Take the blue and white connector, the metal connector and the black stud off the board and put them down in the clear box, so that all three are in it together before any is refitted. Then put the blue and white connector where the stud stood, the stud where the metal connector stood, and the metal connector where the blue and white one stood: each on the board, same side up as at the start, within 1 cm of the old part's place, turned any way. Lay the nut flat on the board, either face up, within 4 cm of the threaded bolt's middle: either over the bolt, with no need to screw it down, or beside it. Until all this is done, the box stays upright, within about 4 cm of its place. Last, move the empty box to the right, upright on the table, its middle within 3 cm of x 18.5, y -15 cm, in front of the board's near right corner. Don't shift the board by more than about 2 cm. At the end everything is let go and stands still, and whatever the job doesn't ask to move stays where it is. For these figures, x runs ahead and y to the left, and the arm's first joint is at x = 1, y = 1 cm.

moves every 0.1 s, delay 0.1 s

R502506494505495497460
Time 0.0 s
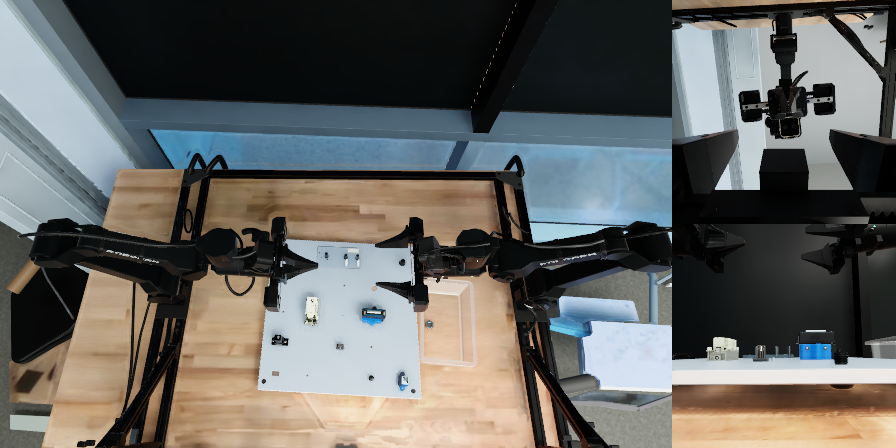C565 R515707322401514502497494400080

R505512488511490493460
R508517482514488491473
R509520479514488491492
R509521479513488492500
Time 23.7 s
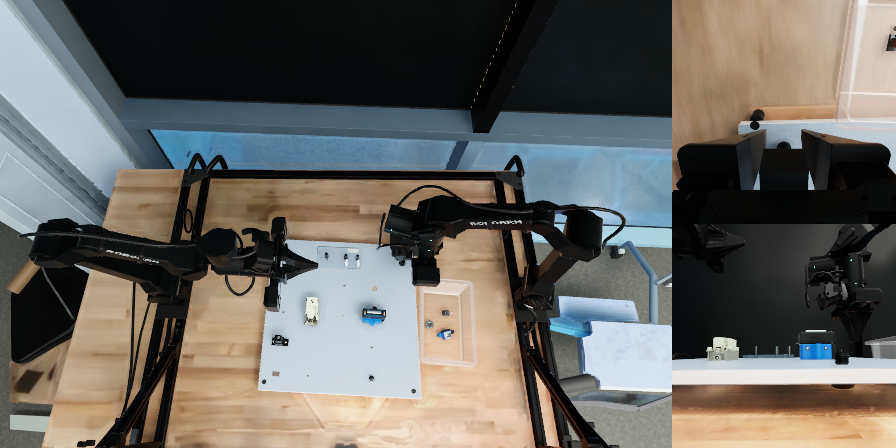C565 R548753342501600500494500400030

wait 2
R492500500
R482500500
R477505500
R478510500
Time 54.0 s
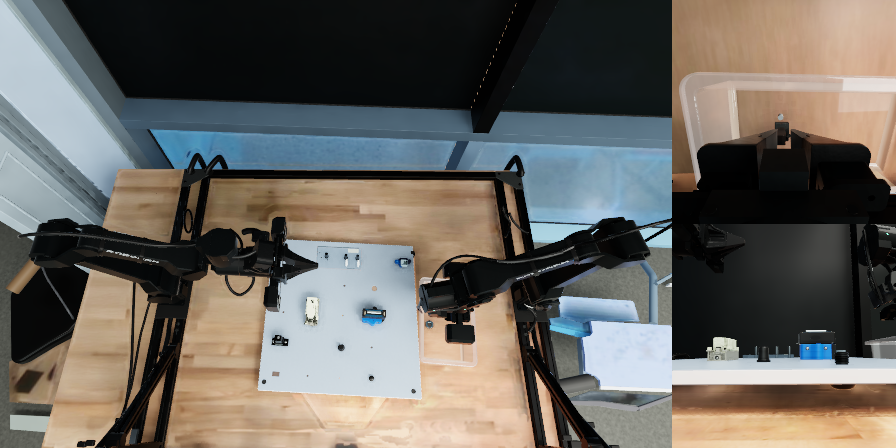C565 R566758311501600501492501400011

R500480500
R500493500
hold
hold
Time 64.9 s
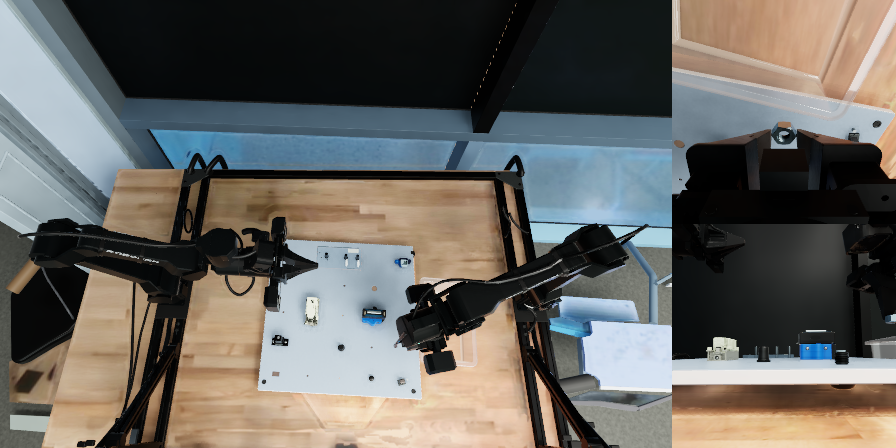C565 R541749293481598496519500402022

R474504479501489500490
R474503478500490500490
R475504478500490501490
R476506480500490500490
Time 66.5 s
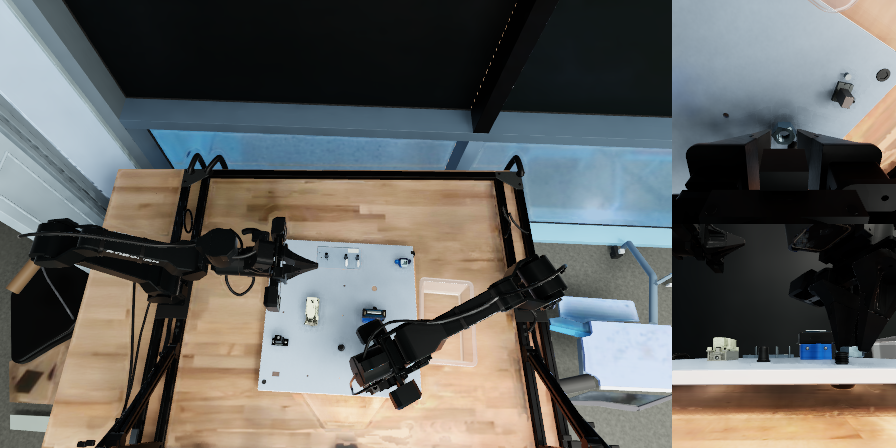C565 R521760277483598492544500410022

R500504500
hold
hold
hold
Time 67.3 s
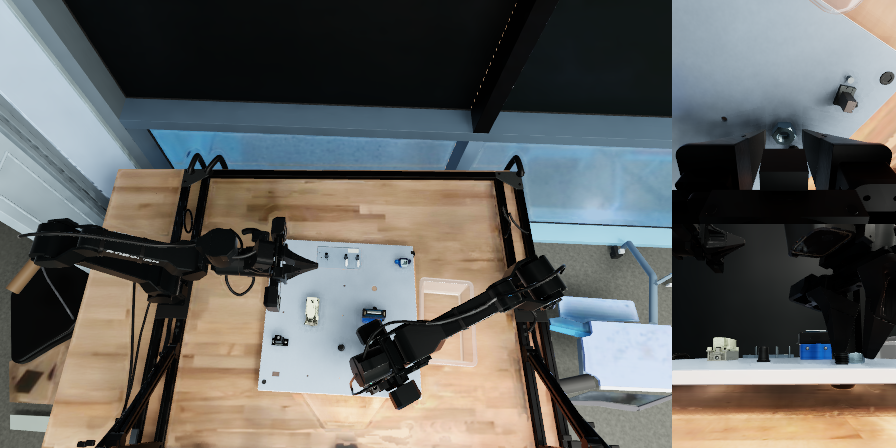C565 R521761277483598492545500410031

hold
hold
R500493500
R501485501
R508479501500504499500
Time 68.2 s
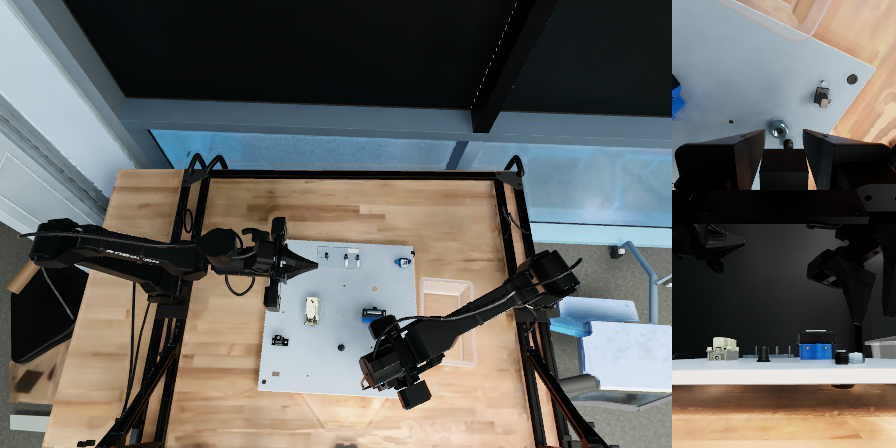C565 R528752277486599494534499406034

R533497504501511495500
R532499504500512495500
R532501504500512496500
R532502504500512496500
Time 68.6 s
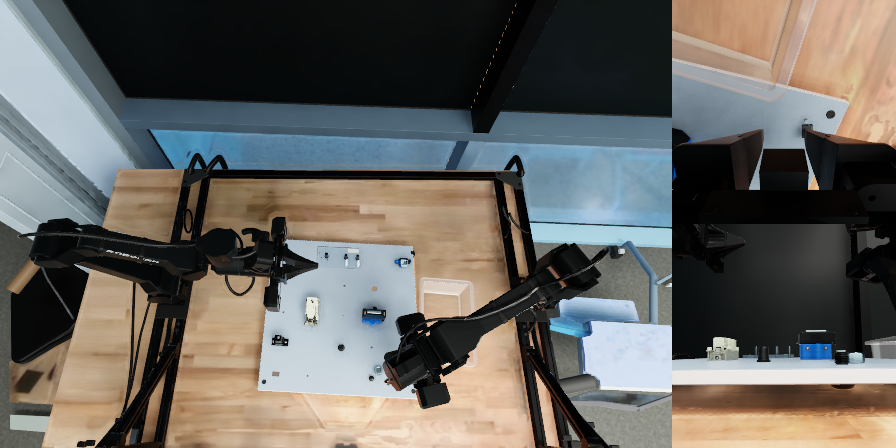C565 R540750278492600497519499402036

R531501503500511496500
R520501502501507497500
R516500501500505498500
R516500502500505498500
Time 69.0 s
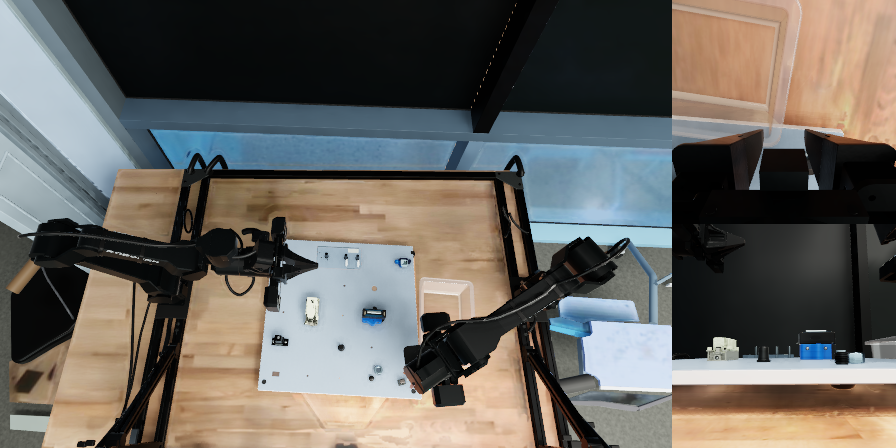C565 R551750279496600499506499400036

R517501502500506497500
R513501501500505498500
R508500501
R507500501500503499500
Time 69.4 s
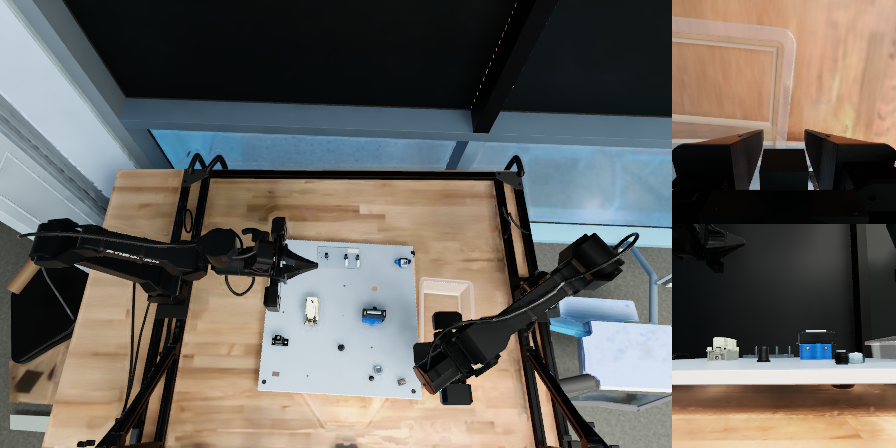C565 R556750279498600500499500400036

R506500501500504499500
R507500501500504498500
R506500501500503499500
R507501500500503498500
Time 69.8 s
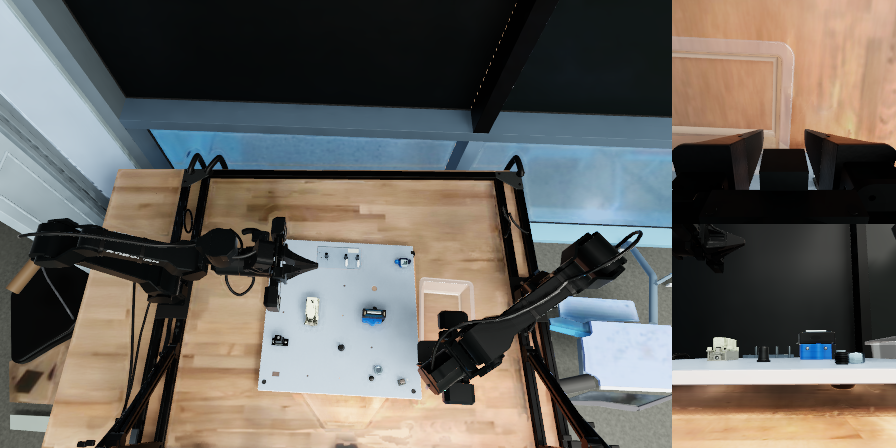C565 R558750280500600501494501400036

R506500500500503498500
R505500500
R502499500
hold
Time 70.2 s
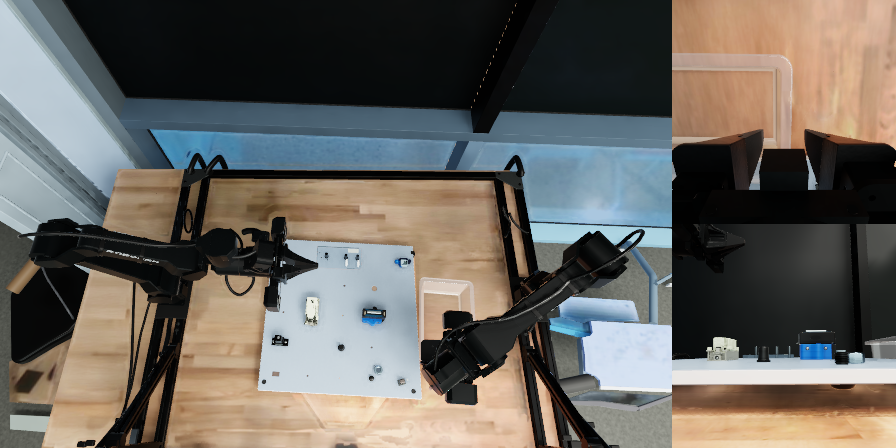C565 R560750280502600501491501400036

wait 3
R500506500
R500513500
R500516500
R500516499
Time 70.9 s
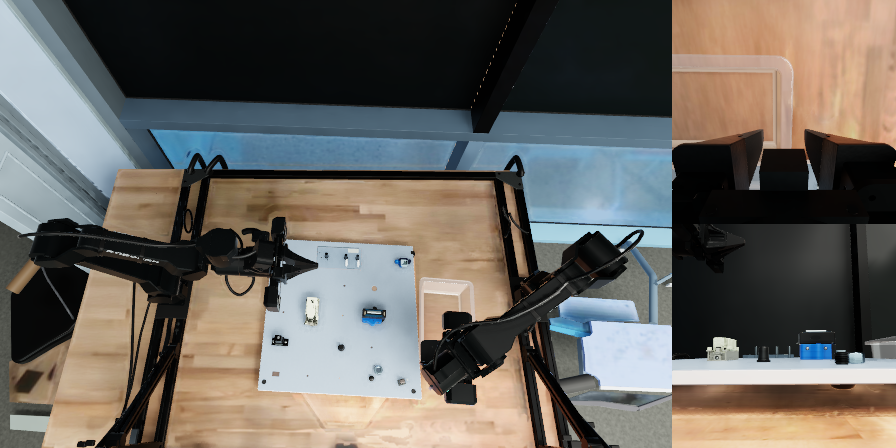C565 R561753280501600500491501400036

R500513500
R500508500
R500504500500501500465
R501502500500501500465
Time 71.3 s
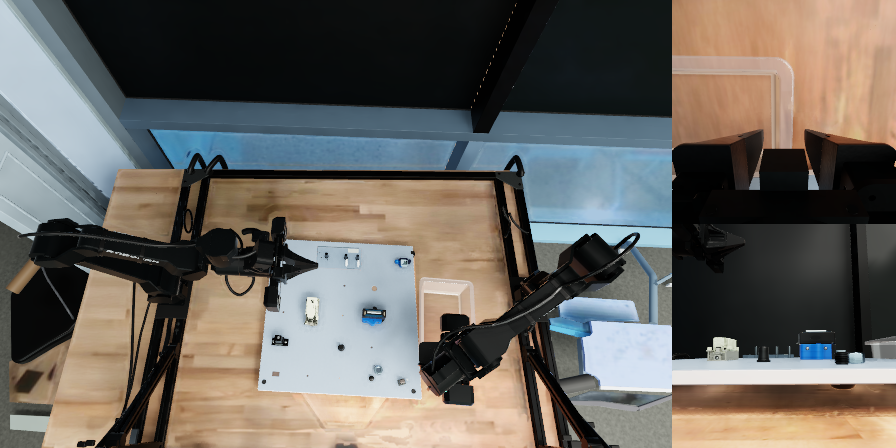C565 R561757280501600500491501400029

R501501500500501500477
R500501500500500500488
R500501501500500500488
R500501501500500500488
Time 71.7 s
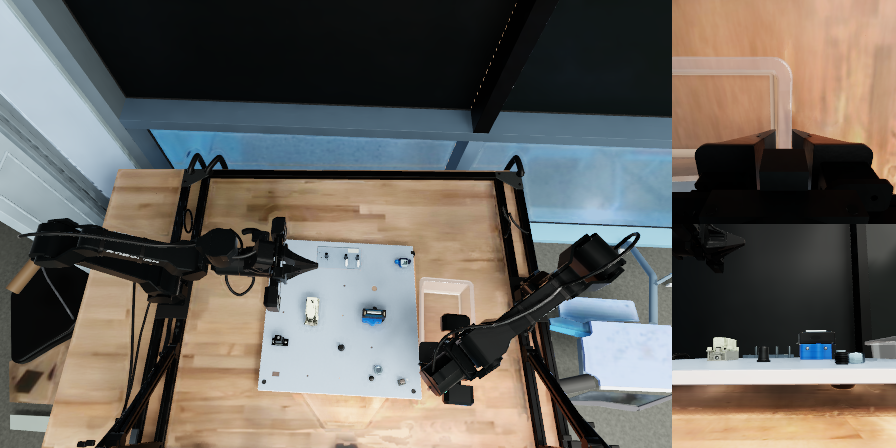C565 R561757280501600500490500400013

R500496500
R501491500
R501484500
R500479500
R500485500
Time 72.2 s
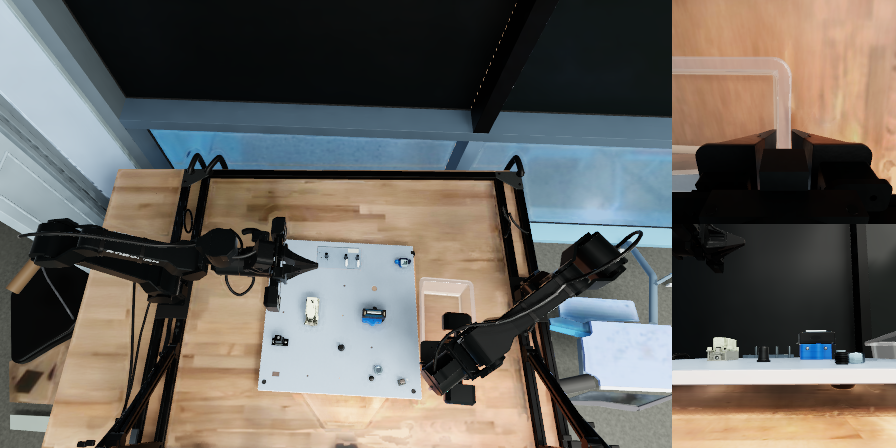C565 R561753280501600500490501400012

R500494500
hold
hold
R502501509
R503501516501499500490
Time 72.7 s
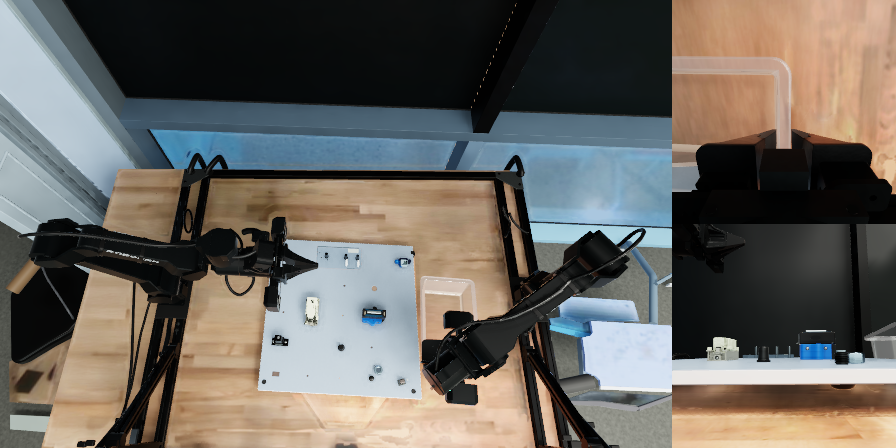C565 R561751280501600500490500400012

R505502526
R506502532
R508503535
R508502534501499500490
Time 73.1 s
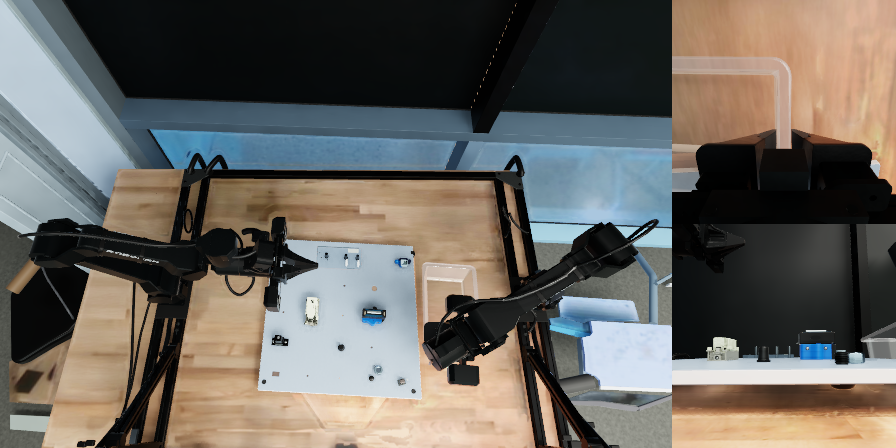C565 R563751290501600501491501400012

R507501533
R508502534500499500490
R508502535
R508502534501498500490
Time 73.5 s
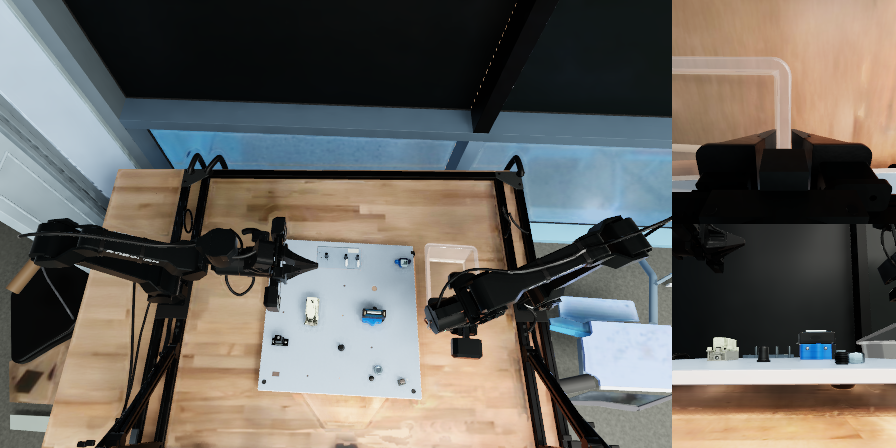C565 R567751304501600500492500400012

R508501534
R508502534
R507501535501499500490
R508502534
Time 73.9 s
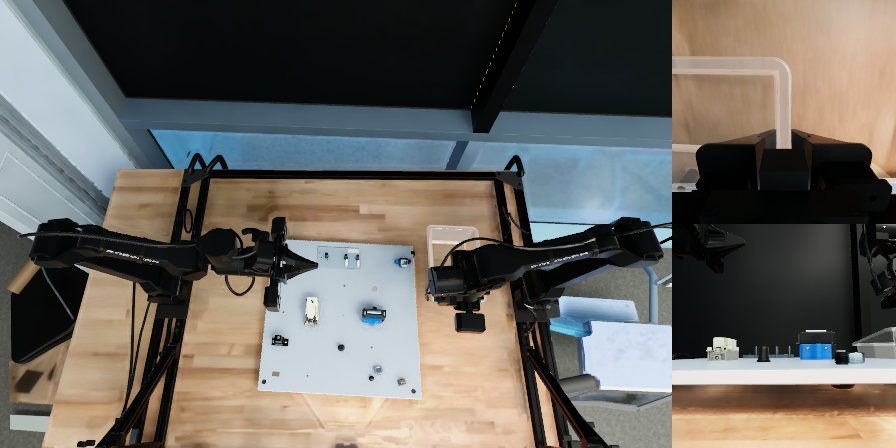C565 R570752317501600500493500400012

R509502533
R508502530501499500490
R505500521
R503502516
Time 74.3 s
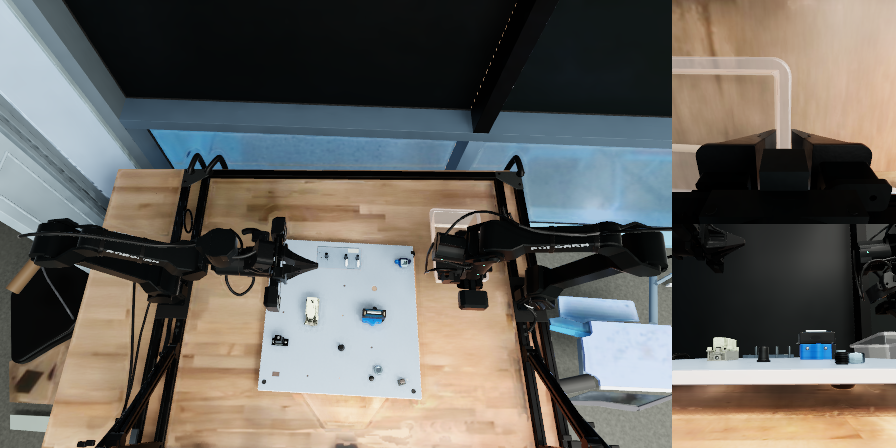C565 R573752329501600500495500400012

R503505515
R503505514
R503504510500499499490
R502503508
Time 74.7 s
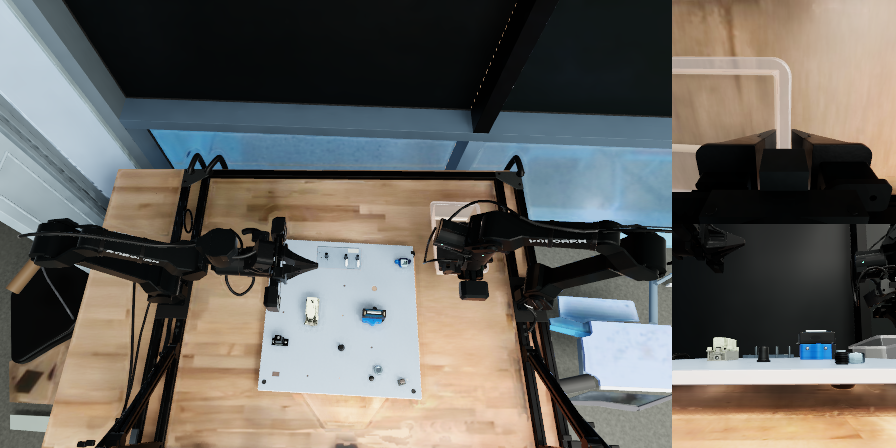C565 R574754334501600500495500400012

R501505504
R501507501
R501508500
R501507501
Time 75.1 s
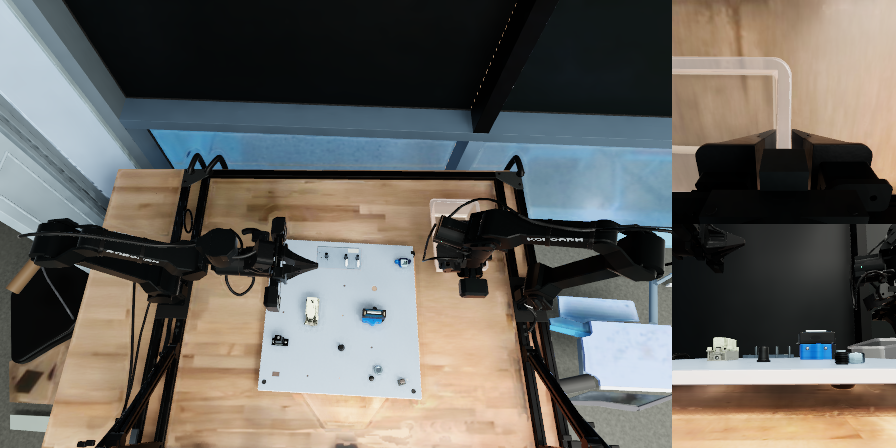C565 R575755336501600501496501400013

R500507501
R501505500
R501503499
R501501499
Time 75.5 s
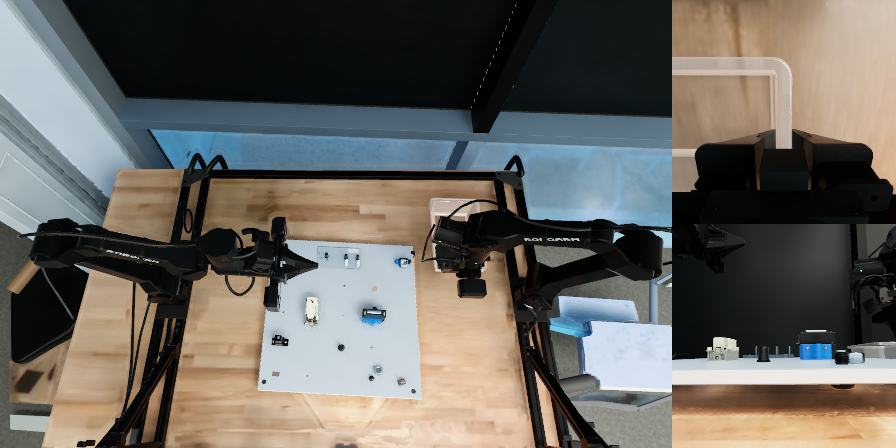C565 R575757337501600501495501400013

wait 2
R501501500500500500520
R501501500500500500520
R501501499500500499517
hold
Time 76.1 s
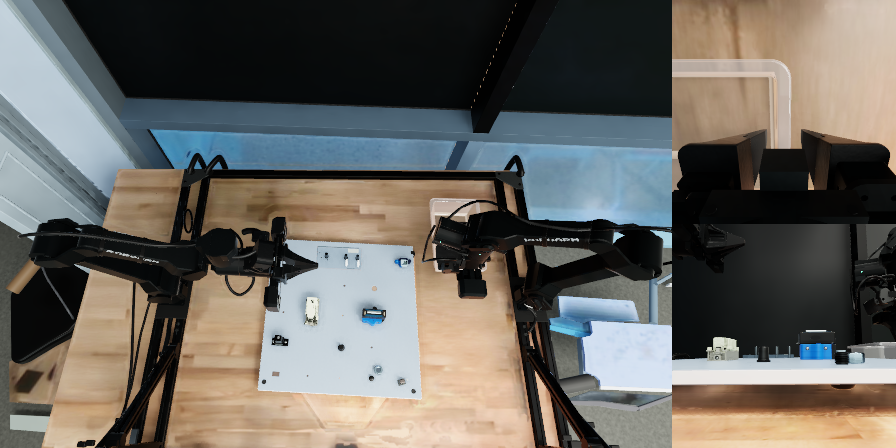C565 R575758336501600501495501400031

hold
hold
hold
R500493500
R500486500
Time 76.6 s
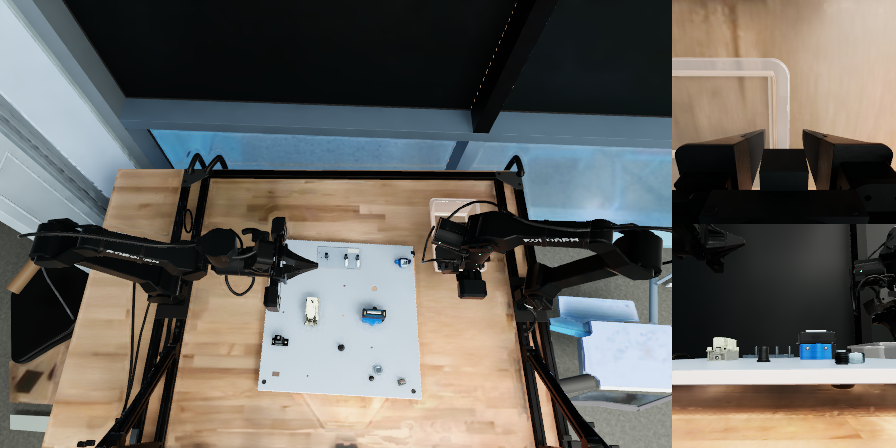C565 R575757336501600501496501400032

R500475500
R501468500
R501469500
R502473499
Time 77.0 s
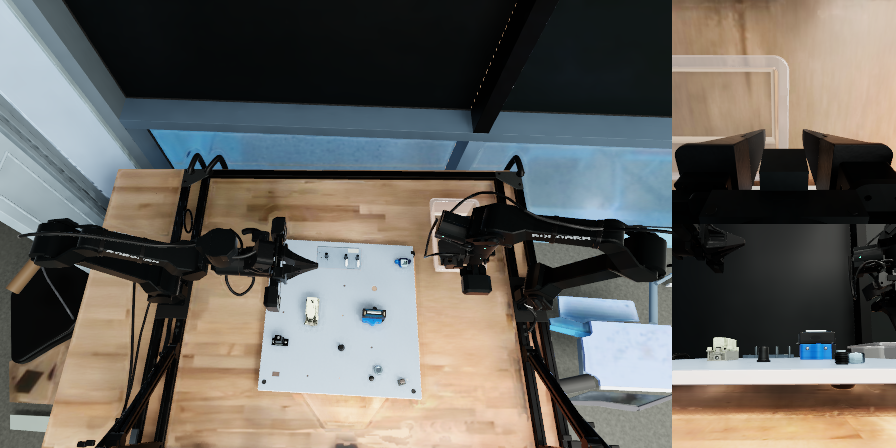C565 R575747336502600500496500400032

R501485499
R500495500
hold
hold
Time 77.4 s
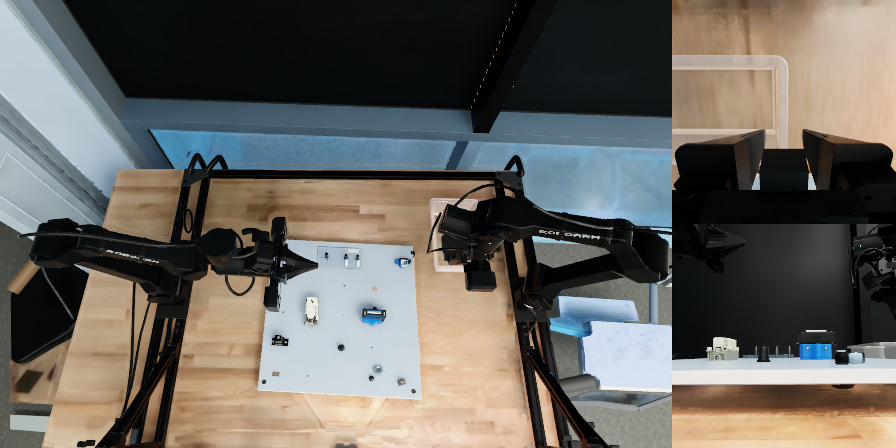C565 R575742336502600500496501400032

hold
hold
hold
hold
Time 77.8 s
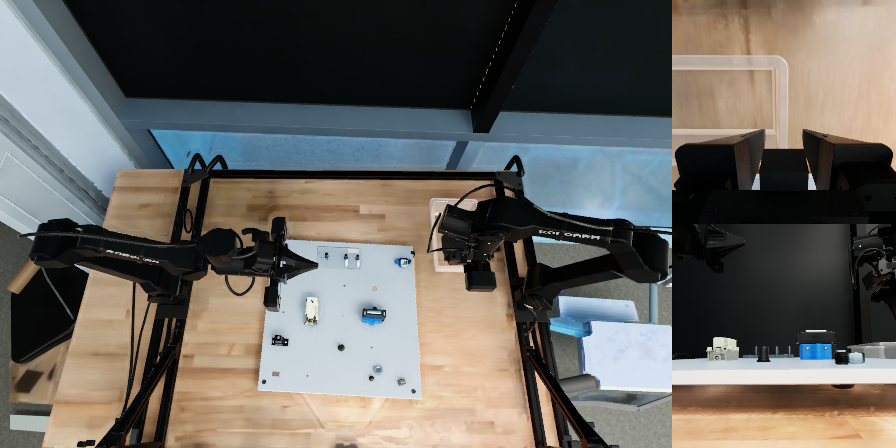C565 R575742336502600500496501400032

hold
hold
hold
hold
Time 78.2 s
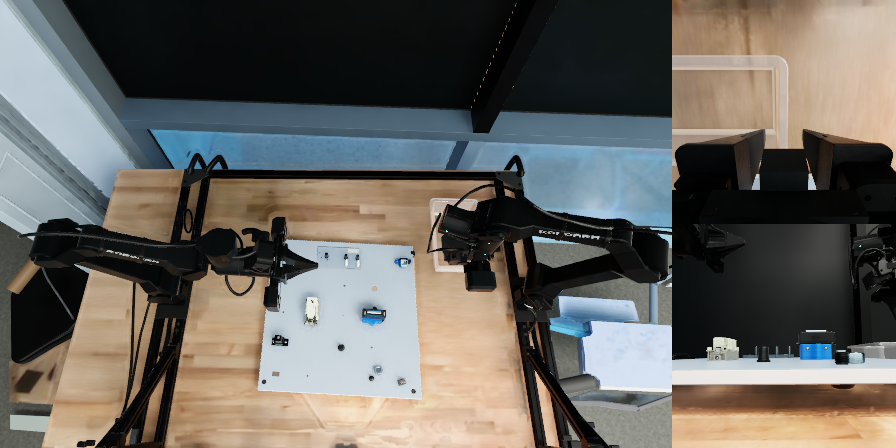C565 R575742336502600500496501400032

hold
hold
hold
hold
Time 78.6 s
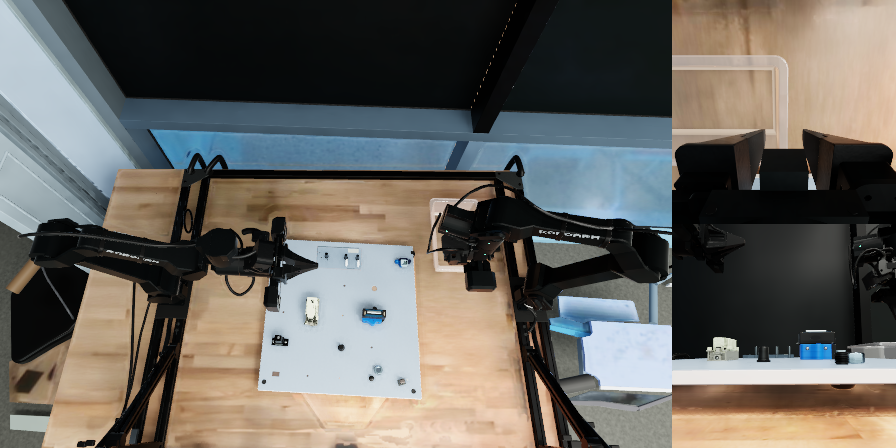C565 R575742336502600500496501400032

done
